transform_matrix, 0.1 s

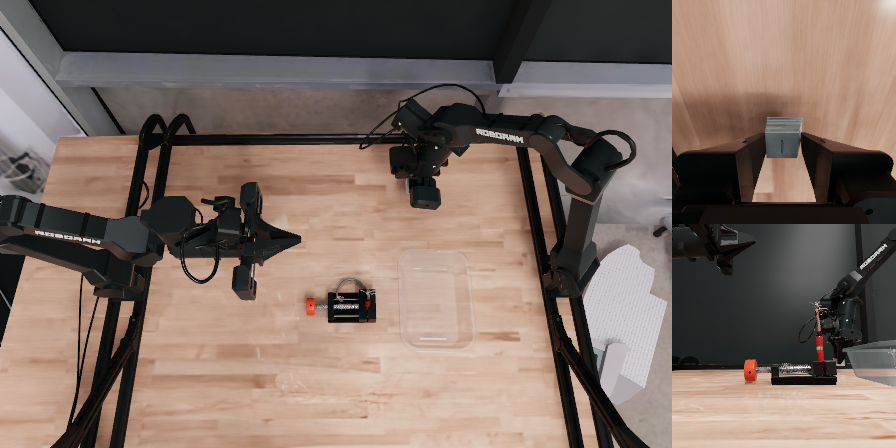R 300 -231 34, 20 0 -98, 1 100 0, 30. Camera 474 311 1012, 0 -41 -91, -100 0 0
matrix: -0.979 0.012 0.203 0.300 0.011 1.000 -0.005 -0.231 -0.203 -0.003 -0.979 0.034; gripper: 0.030

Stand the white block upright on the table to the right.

matrix: -0.979 0.012 0.203 0.301 0.011 1.000 -0.008 -0.235 -0.203 -0.006 -0.979 0.031; gripper: 0.000
